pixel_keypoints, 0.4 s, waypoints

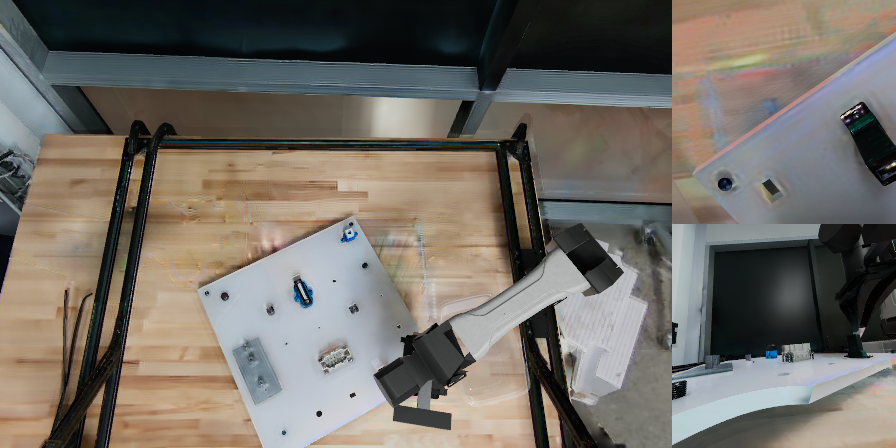R 159 238 936, 1 39 92, -99 -13 7, 13. Camera 1052, 2 -38 -93

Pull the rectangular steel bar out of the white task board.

R589698496580681508570682504
